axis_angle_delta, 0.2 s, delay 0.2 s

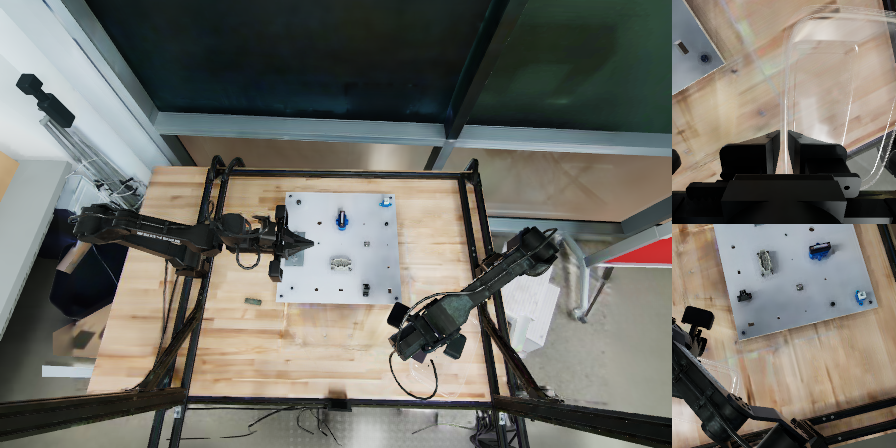R 245 196 112, -8 6 -99, -88 46 10, 6. Camera 477 290 1023, 0 -41 -91, -100 -2 1

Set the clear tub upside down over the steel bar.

position: 0.3 0.0 1.2; rotation: -0.30 -0.95 0.04 1.5; gripper: 0.0
